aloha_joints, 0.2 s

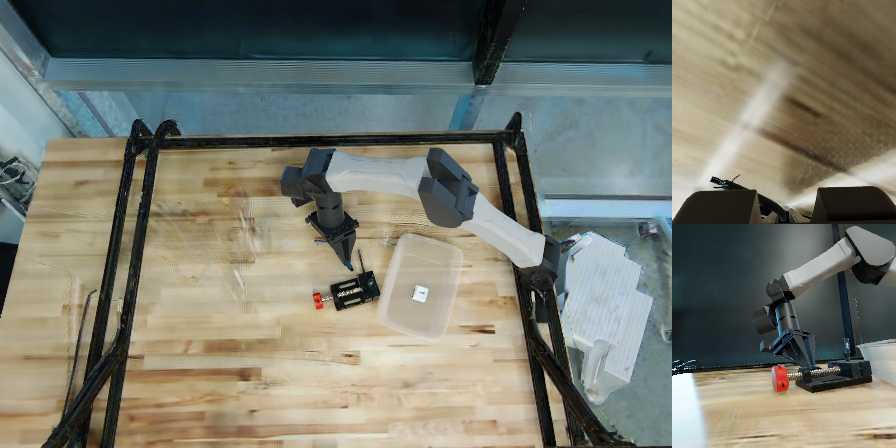R joints -18 147 127 -83 -22 37, 416 -44 27, -9 41 -91, -85 -50 -15, 8. Camera 439 329 1065, 0 -40 -91, -100 1 0
[-0.315, 2.574, 2.223, -1.450, -0.376, 0.648, 0.11]

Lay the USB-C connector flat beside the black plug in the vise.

[-0.309, 2.614, 2.250, -1.460, -0.370, 0.666, 0.00]
